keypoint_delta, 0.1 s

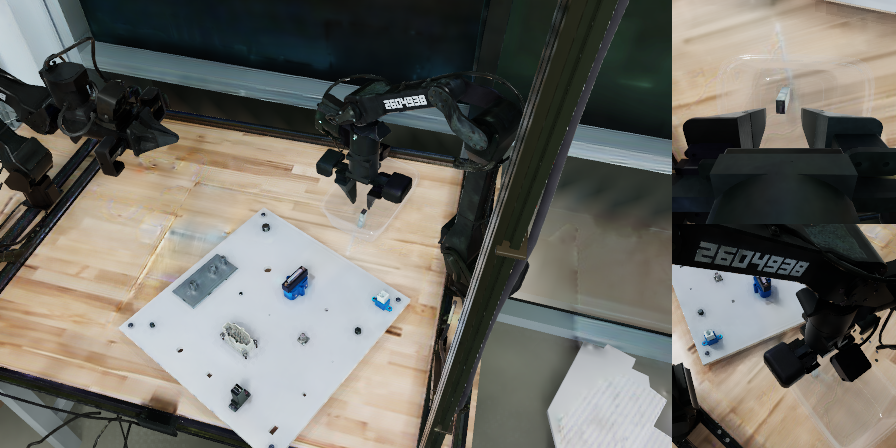R 48 821 772, 0 100 -2, -87 1 49, 32. Camera 905, 0 76 66, 100 1 0

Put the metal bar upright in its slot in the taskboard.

R500506503506498497498500501
